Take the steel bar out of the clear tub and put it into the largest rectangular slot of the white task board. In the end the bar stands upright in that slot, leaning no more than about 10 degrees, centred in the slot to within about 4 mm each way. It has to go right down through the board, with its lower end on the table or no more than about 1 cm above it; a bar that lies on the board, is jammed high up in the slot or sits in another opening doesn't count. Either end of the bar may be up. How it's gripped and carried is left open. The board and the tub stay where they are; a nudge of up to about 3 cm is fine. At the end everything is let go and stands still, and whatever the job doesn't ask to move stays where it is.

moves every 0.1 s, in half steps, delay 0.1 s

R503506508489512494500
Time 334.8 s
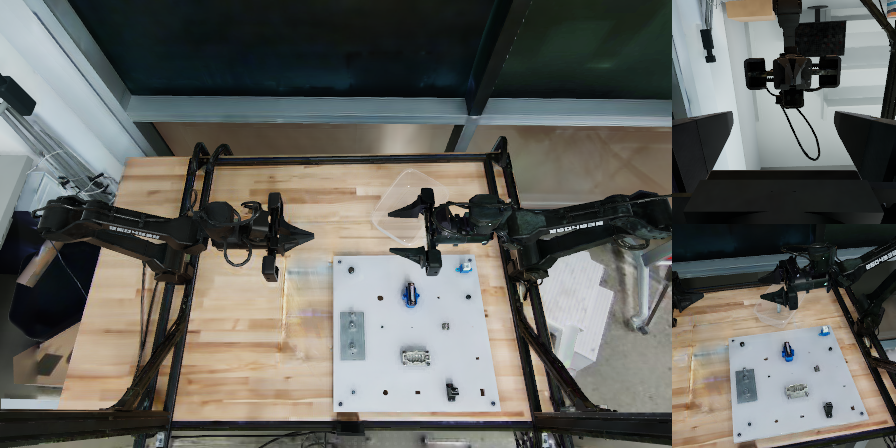C564 R522689335400506501499494400080

R507512515478522489500
R508520527473528486493
R511524533473528486493
R514524534473528486492
R514524534473528486495
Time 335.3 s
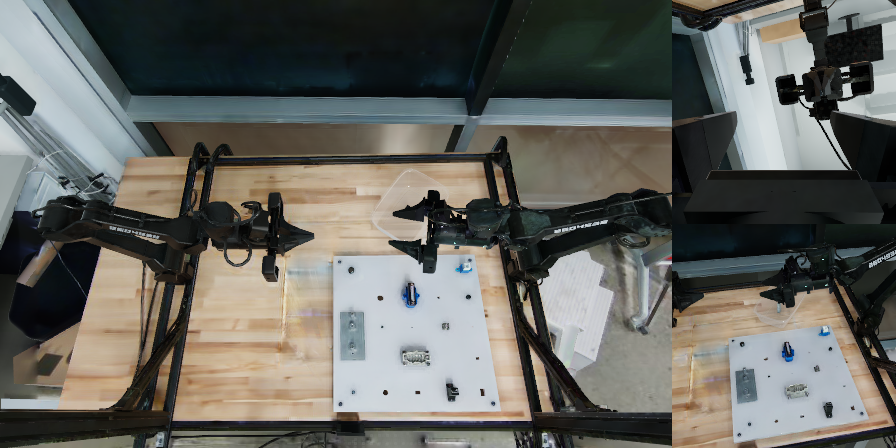C564 R524693340403517517479477405073

R513526532473528486494
R513526530473528486500
R511526533473530486494
R513526532473528486495
R513526532473528486494
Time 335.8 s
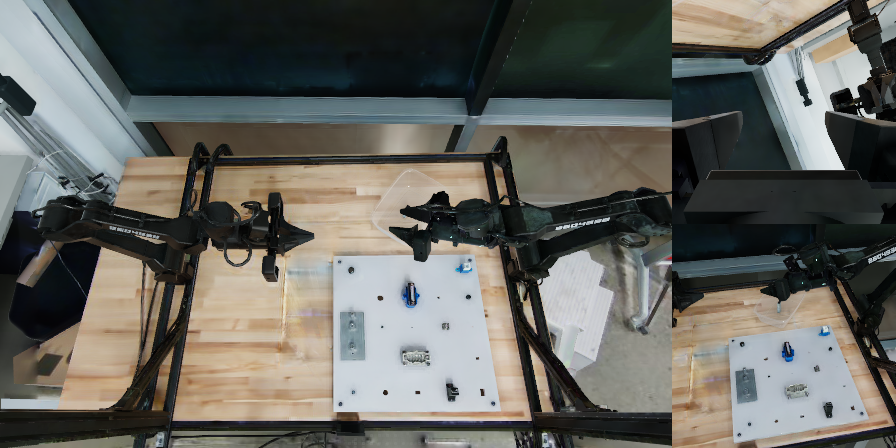C564 R528699348412534534454461421064

R513526532473528486500
R513528530473528486494
R513526530473528486495
R513526530473528486494
R515526530473528486500
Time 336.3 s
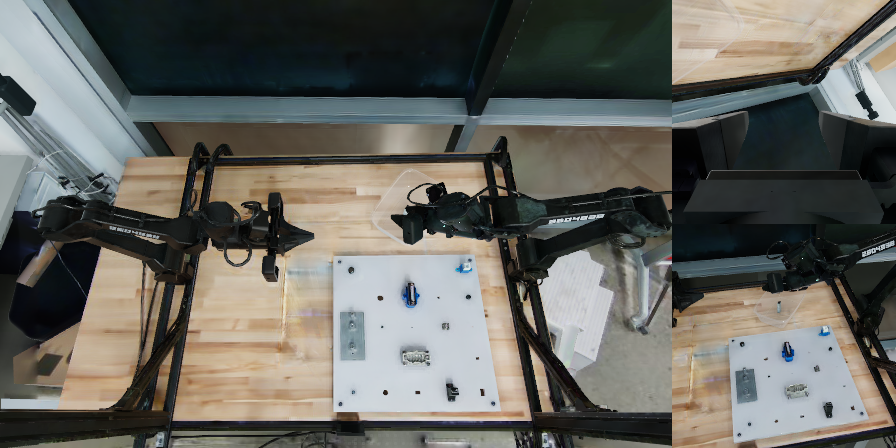C564 R531705356428553544431452445055

R515528530473528486494
R513528528471528486495
R513530528471528486494
R513528528473528486500
R513528528473528486494
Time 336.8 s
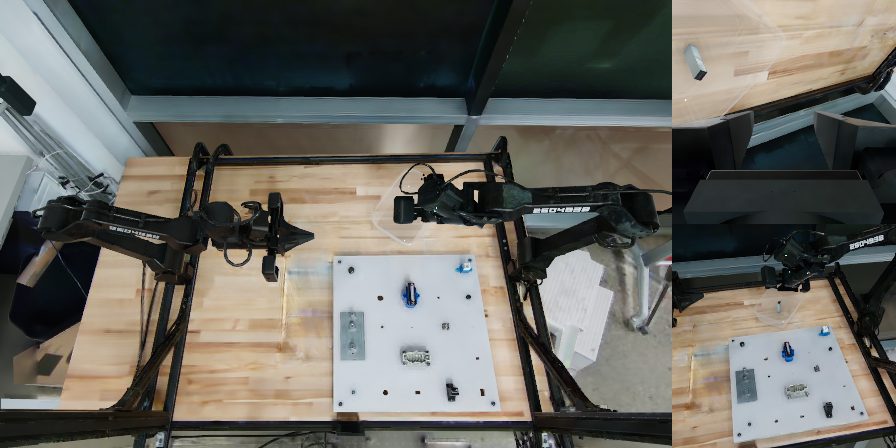C564 R535712363446571545416452476046

R513528528473528486495
R512528526473528486494
R514528524473528486500
R512528526471528486494
R512530526471528486495
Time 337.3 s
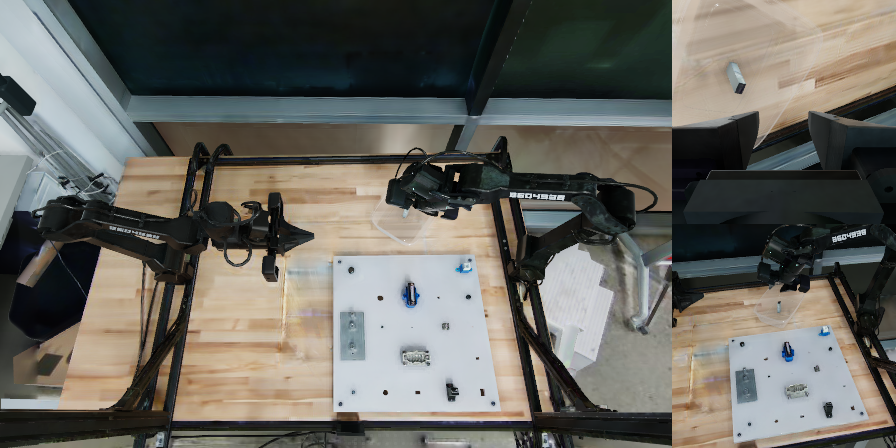C564 R539719370467586538408461509038

R512530522473528486500
R514532522473528486500
R511534520473526486500
R509530519476524488500
R506520509483518493500
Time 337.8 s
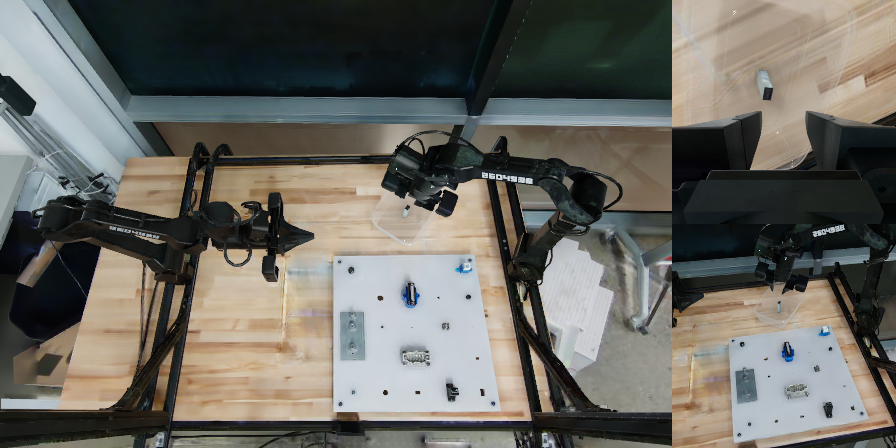C564 R542727375485596522410477538034

R505518507485516492500
R505518505487514492500
R505516505487514492500
R503514506489512494500
R501510504493506497500
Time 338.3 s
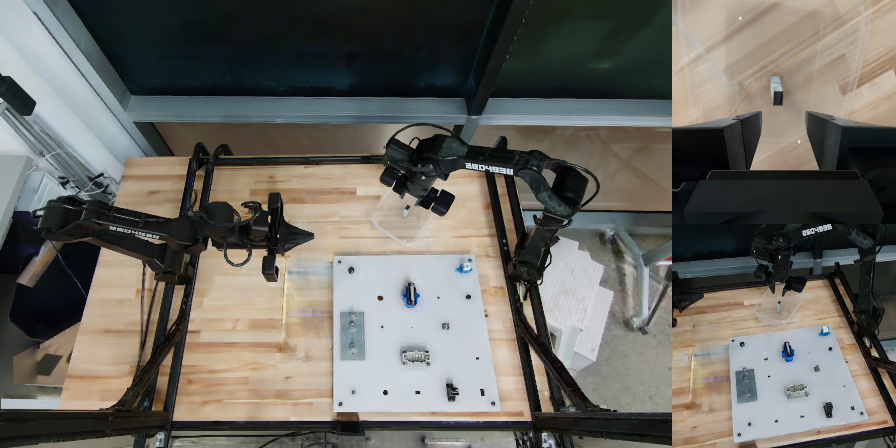C564 R543731377493599512415488552034

R500508502491508495500
R502510500487512494500
R502512500485516492500
R502512500487514494500
R500506502493508497500
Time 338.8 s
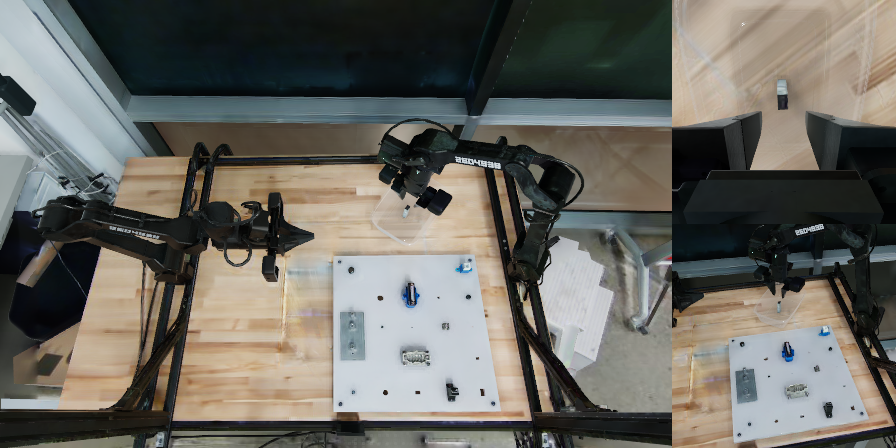C564 R543733377499600503420497560034

hold
hold
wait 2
R500516500500496500500
R500528500500494500500
R500534500500494500500
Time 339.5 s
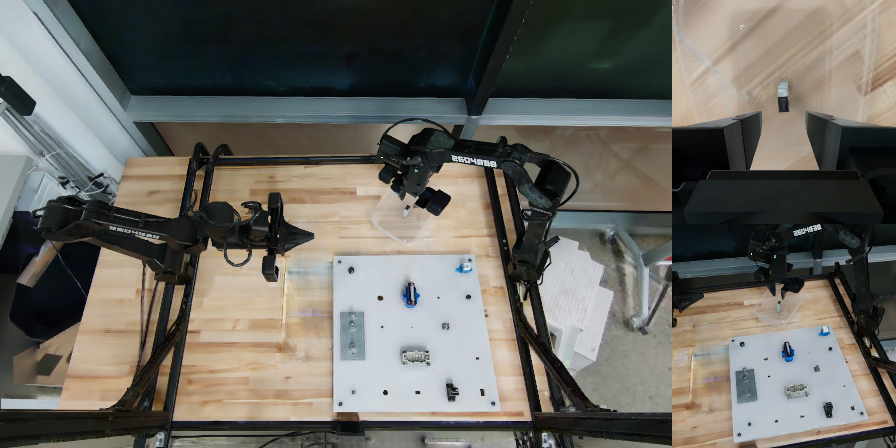C564 R543736377500600501421499561034

R500522500
R500518500
R500516500
R500516500
R502514500
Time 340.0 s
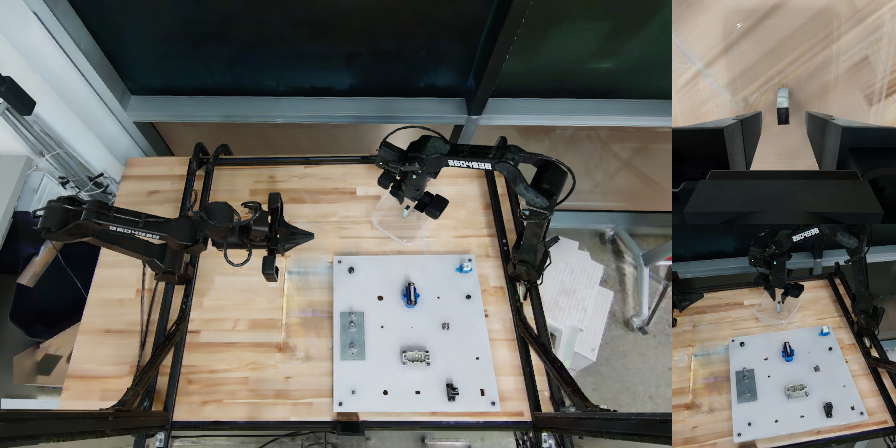C564 R543741377500600501420499560034

R500512500
R500512500500498498494
R500512500500498500494
R502508502
R502504500500500500471
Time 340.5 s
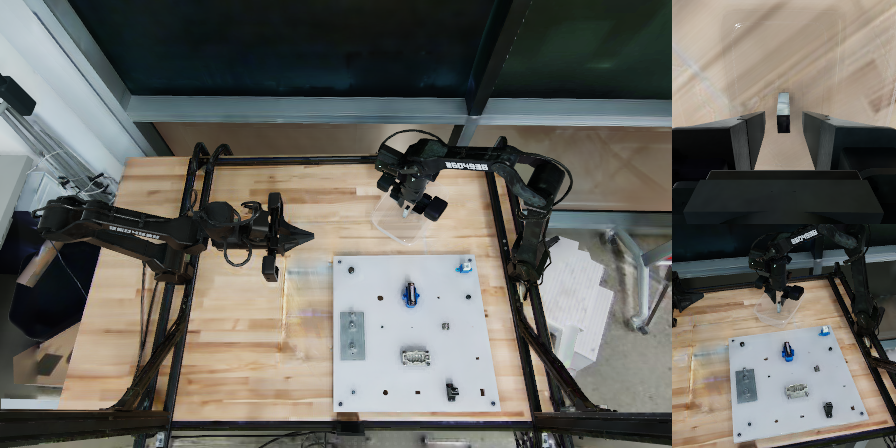C564 R543744377500600501419500559028

R500500500500500500472
R500500500500500500484
R500500500500500500491
R500500500500500500491
R500500500500500500491
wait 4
R501468494
R502434486
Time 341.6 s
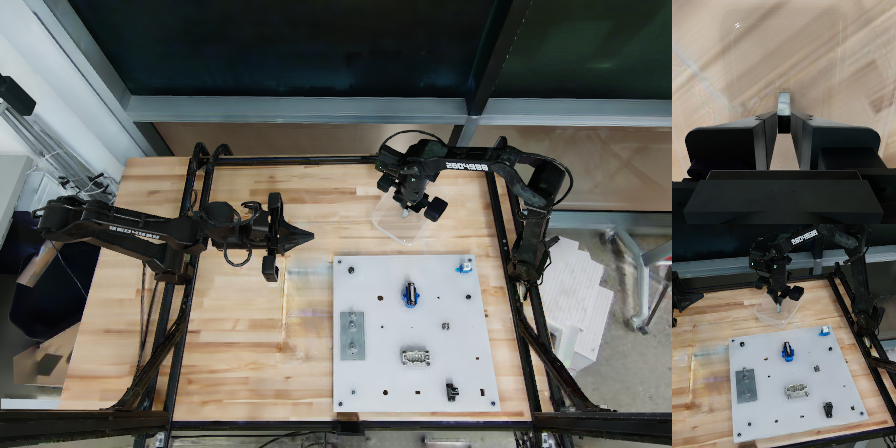C564 R543743377499600501419499559010

R507414458
R513418433
R514440427498496498491
R513462429495490497491
R513472433493490495491
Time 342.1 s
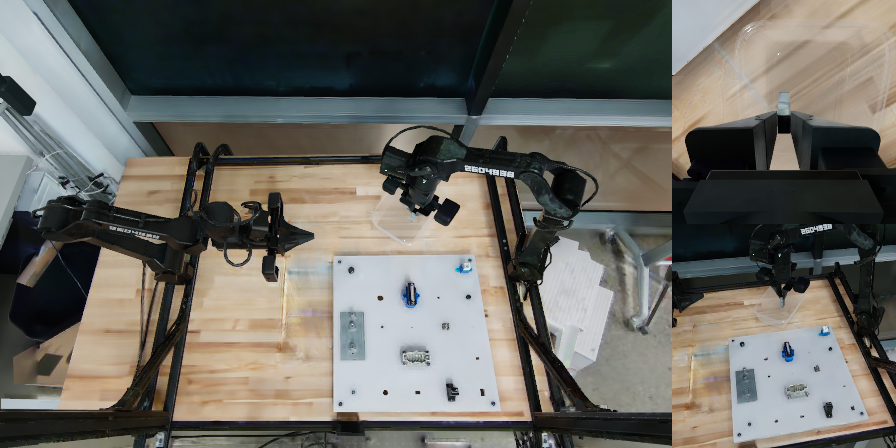C564 R545726364501600500418501557010

R515478431493490495491
R517482430495490497491
R517486430495490497491
R519490428495490497491
R521490428493490495491
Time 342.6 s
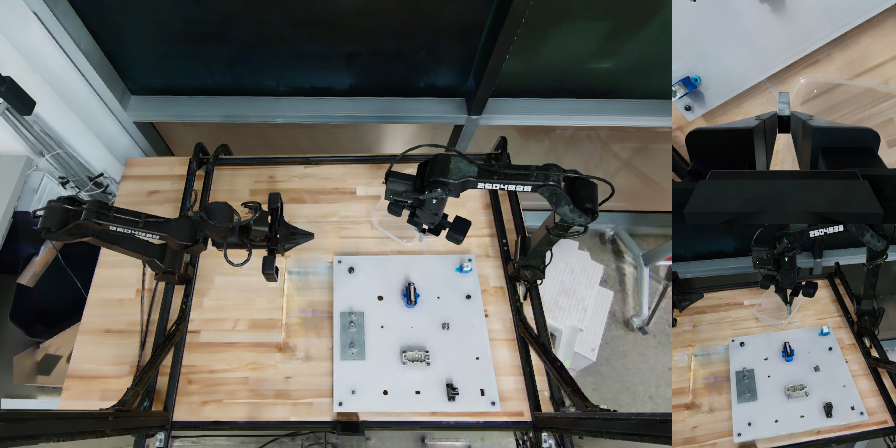C564 R548721347504600496413505549010

R521492430493490495491
R521494430495490497491
R521498428495490497491
R521498428493490495491
R521498430493488495491
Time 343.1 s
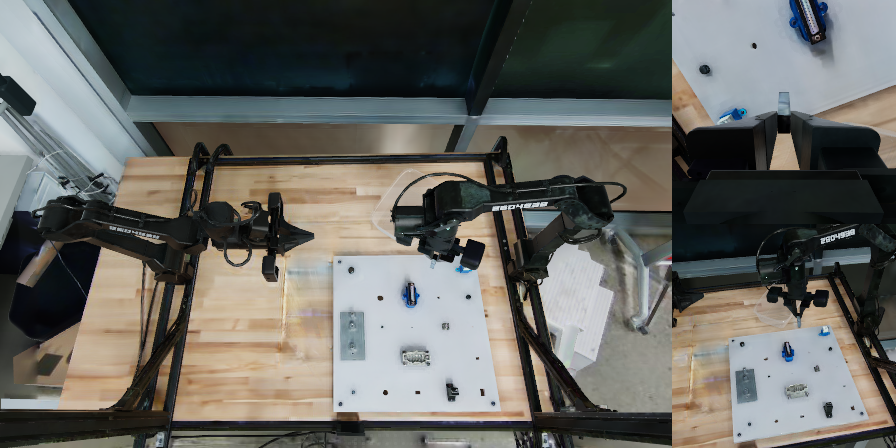C564 R553720329508599491409511541010

R521500430495488497491
R523502429495490497491
R523504429495490495491
R523502429493490495491
R523504429493490497491
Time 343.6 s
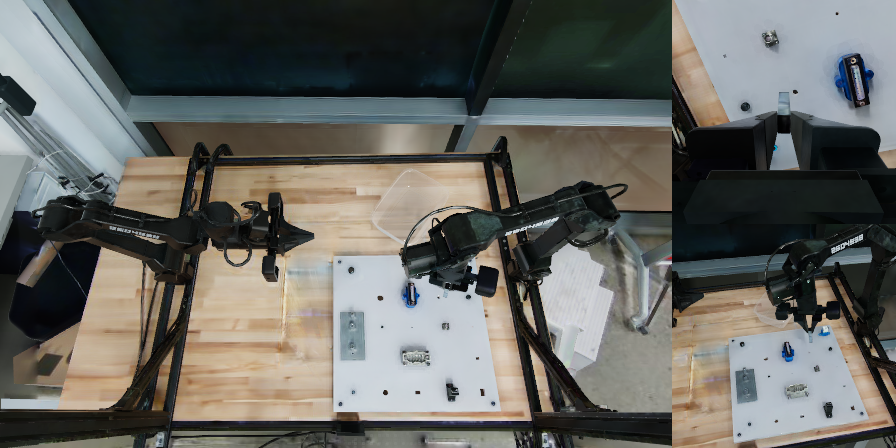C564 R559720311513598488406516531010

R523504429493490497491
R525506429495490495491
R523508429495490495491
R523508429495490497491
R525510431493490497491
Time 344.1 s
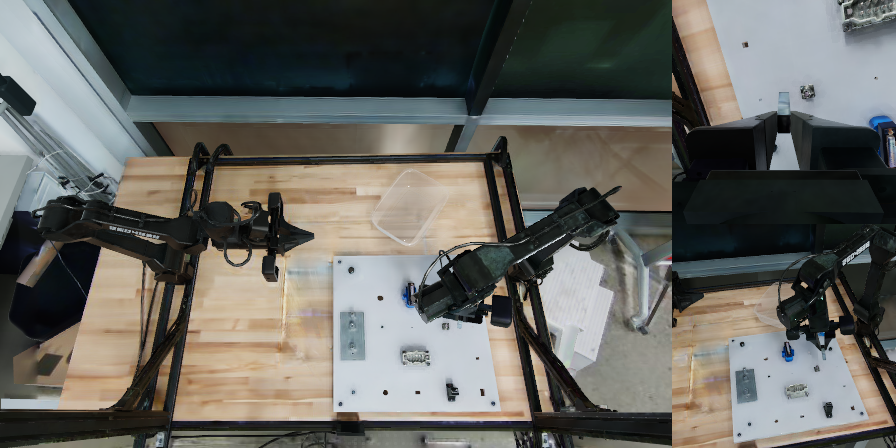C564 R565721294518597485405521522010

R525510431493490497491
R525512431493490497491
R525514431495488497491
R525514431495490495491
R516508459495494497491
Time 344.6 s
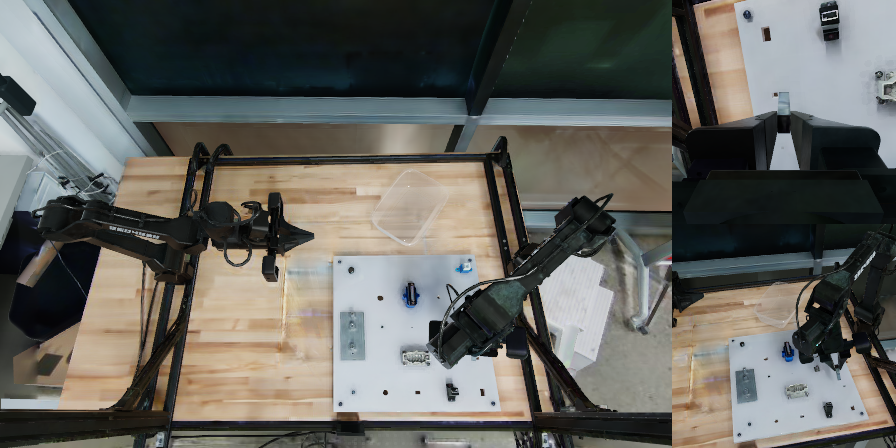C564 R571724276522596482404524512010

R514510463496494499491
R514516461496492499491
R517518457495492497491
R510514464495494497491
R507508479
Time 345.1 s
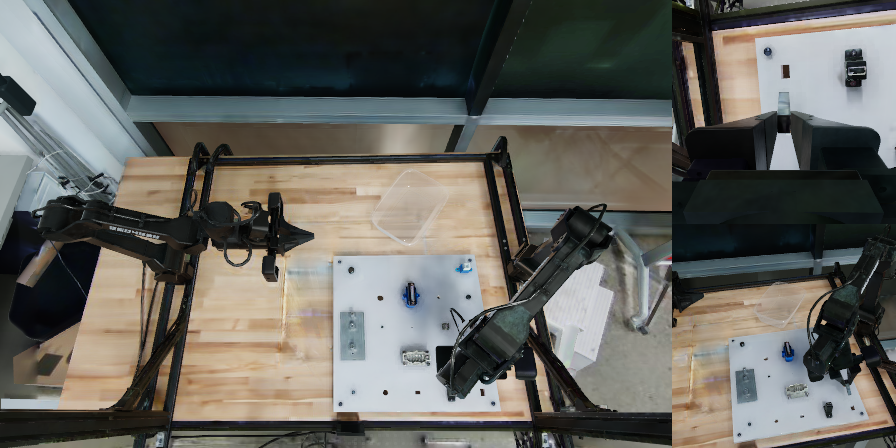C564 R575728266525595480404527505010

R506510485498496498491
R504514487498496498491
R504516489
R503512491498496498491
R503510493
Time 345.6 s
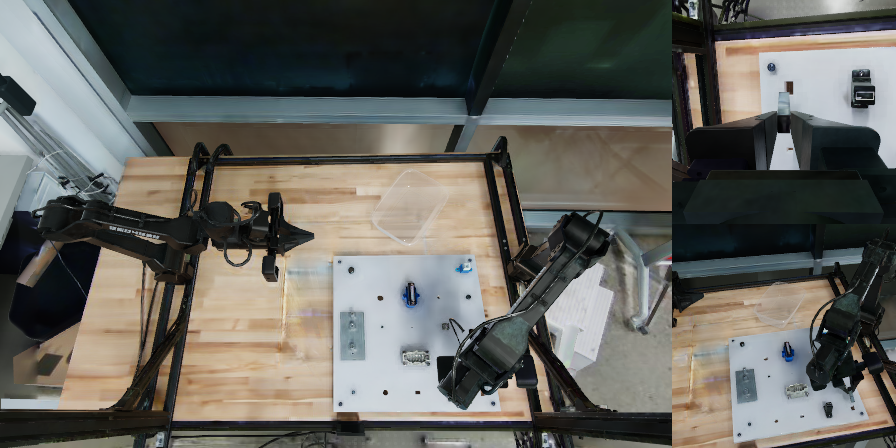C564 R576731263527594479404528502010

R503508493498496498491
R501510494
R501510492498496500491
R501506494
hold
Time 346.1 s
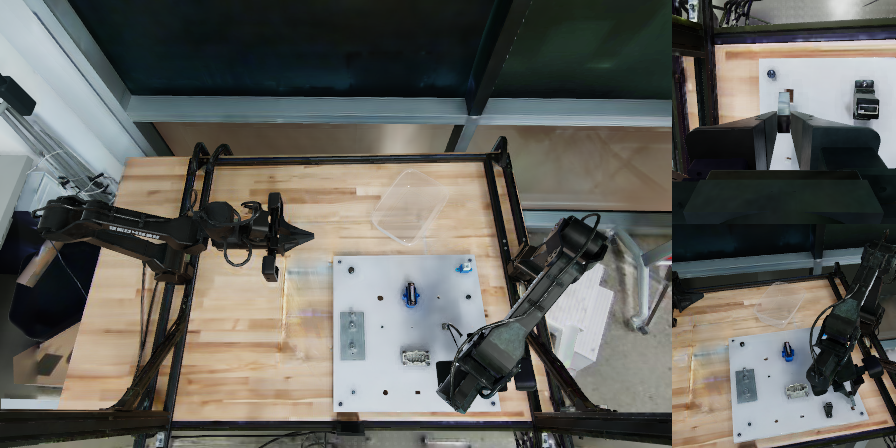C564 R577733261529593478404529499010

hold
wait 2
R504510499
R505524495
R505526495
R503522495
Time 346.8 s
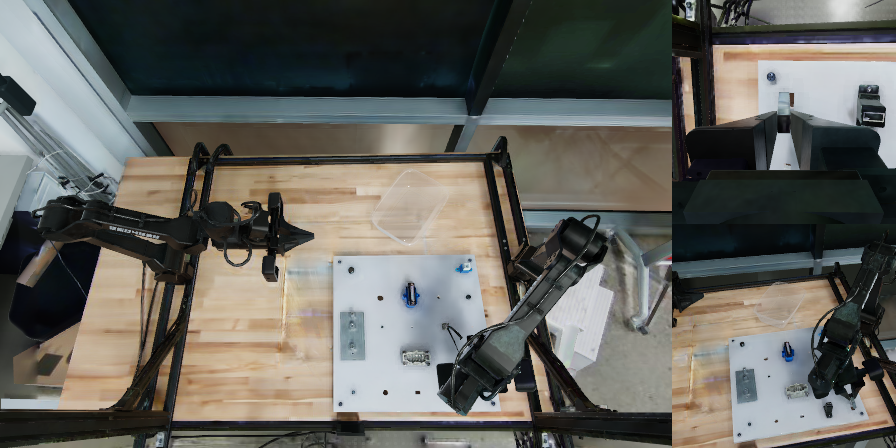C564 R577736260529593478404529498010

R500514500
R498510500
R497510505
R495510507
R493508509
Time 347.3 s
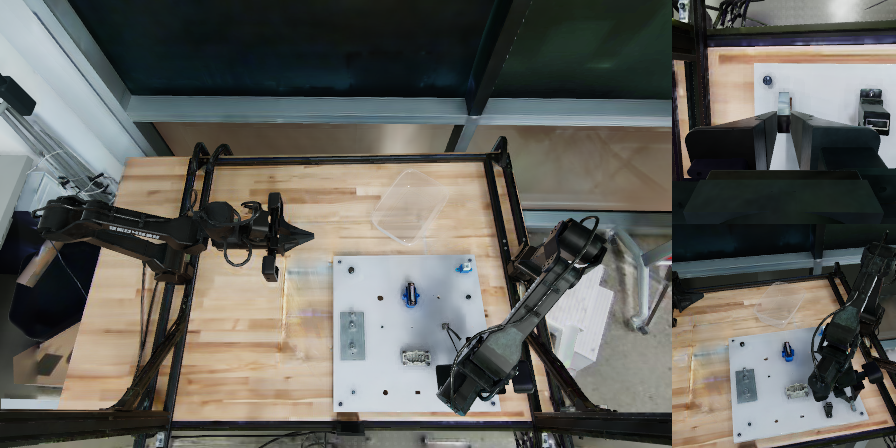C564 R577738260529593477404529498010

R492504511
R494504511507500503491
R499508506507500507491
R504508499513500516491
R506506497518502521491
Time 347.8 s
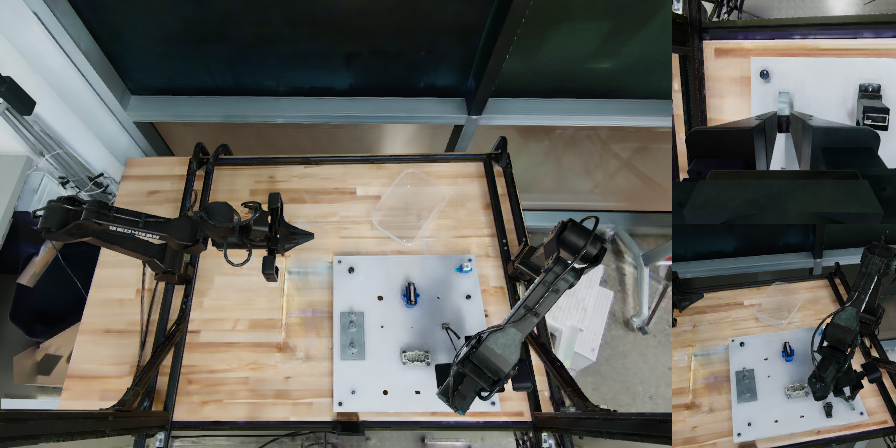C564 R577739261526594480404526498010

R505504495520502525491
R506504497520500523491
R504504497513500516491
R502508498510502515491
R504512497510502515491
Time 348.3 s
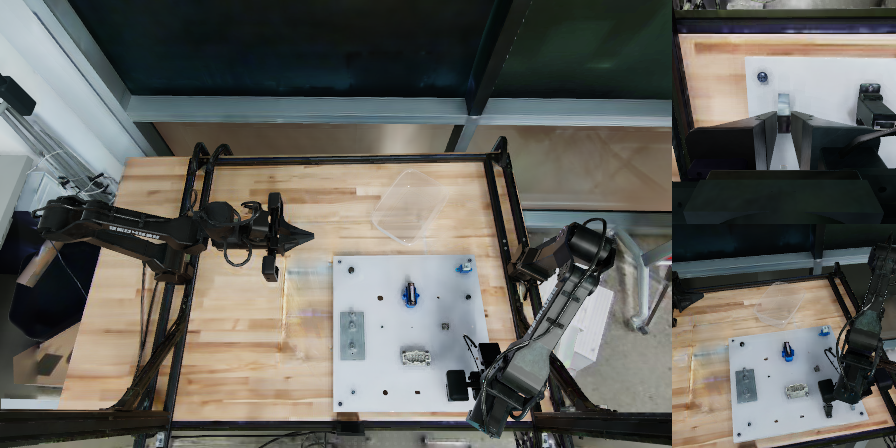C564 R579740260509599494400509500010

R505514495513500516491
R504512497510500511491
R500506498503500506491
R498504500
R498508500
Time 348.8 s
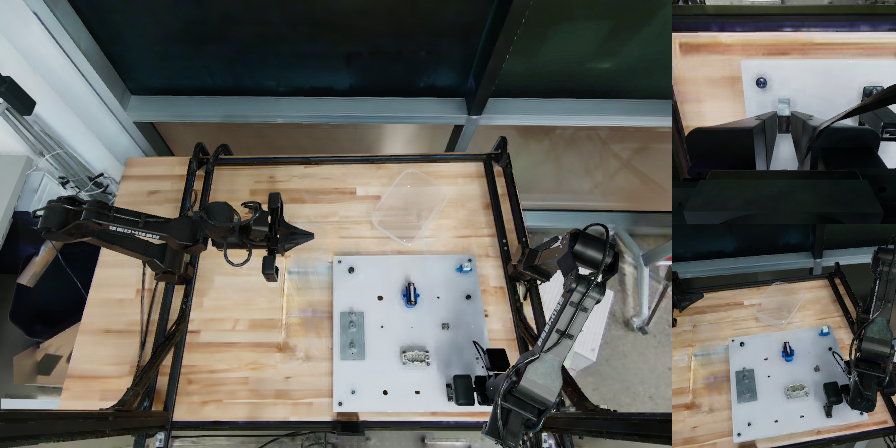C564 R579743259500600501400500500010

R500508500
R500500500
R500500500
hold
hold
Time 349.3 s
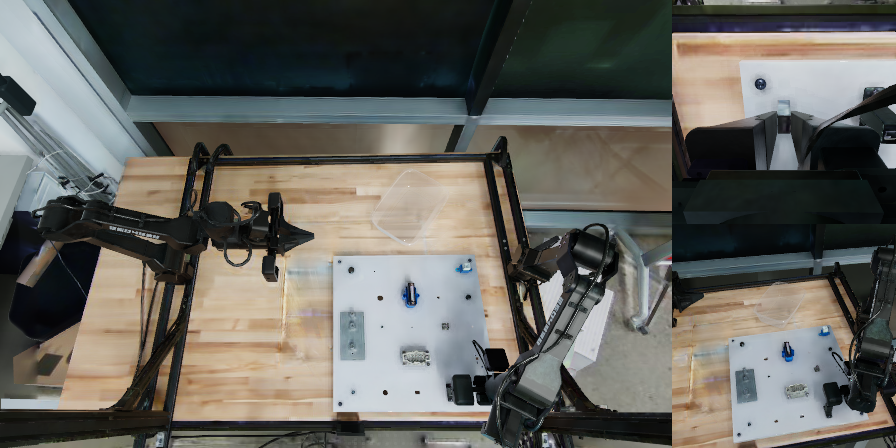C564 R579743259500600500400500501010

hold
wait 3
R500506500
R498510500
R500508500500500500523
R500502500500500500523
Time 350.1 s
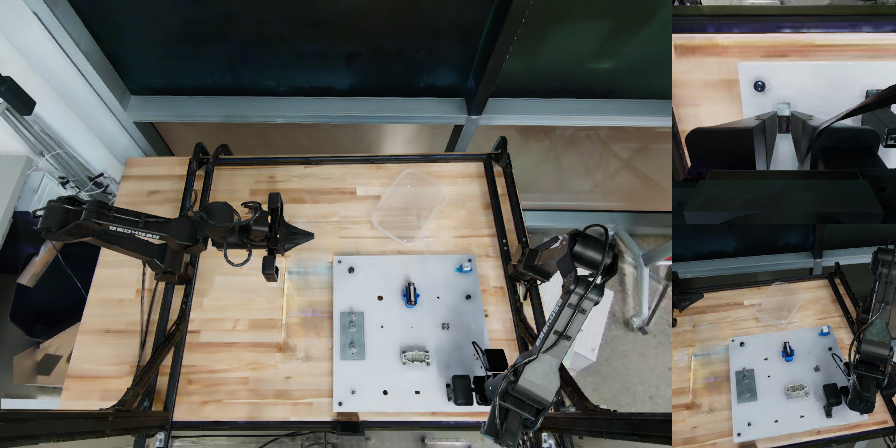C564 R579745259500600500400500501011

R500500500500500500518
hold
hold
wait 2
R500478500
R500456500
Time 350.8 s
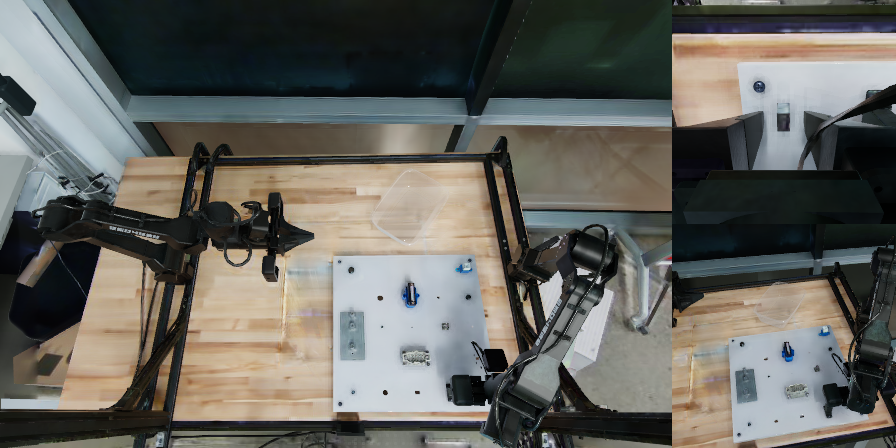C564 R579744259500600500400500501031

R500428500
R500412502
R500418498
R500432500
R500464500
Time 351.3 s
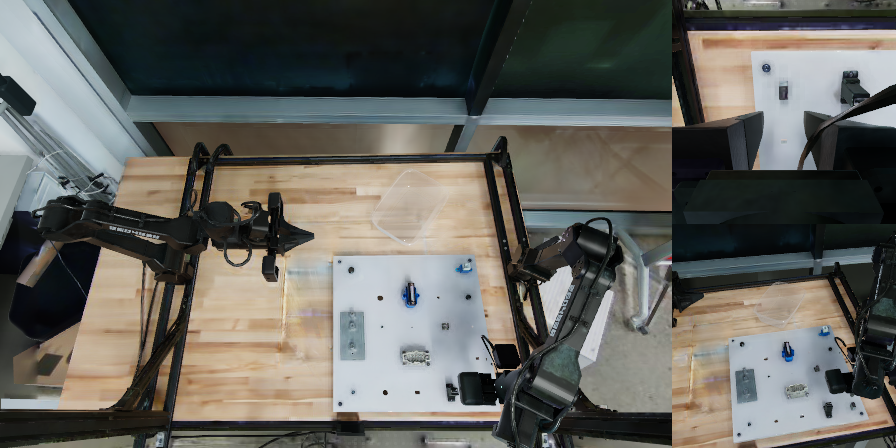C564 R579727259500600500400500501031

R500486500
hold
hold
hold
hold
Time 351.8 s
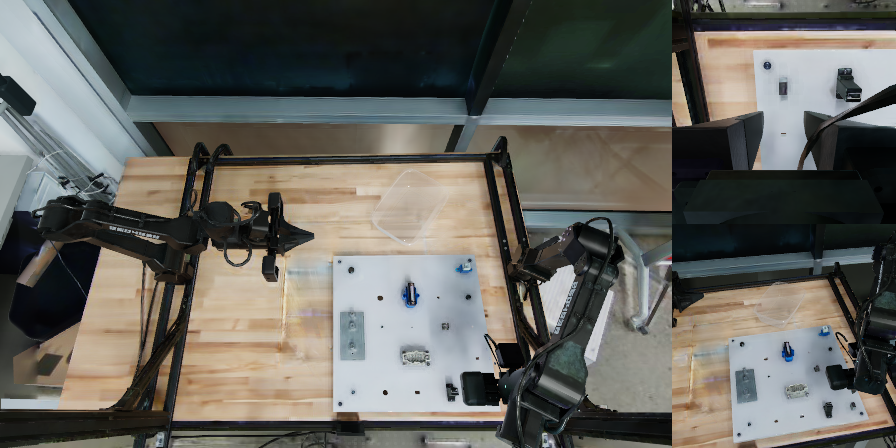C564 R579723259500600500400500501031

hold
hold
hold
hold
hold
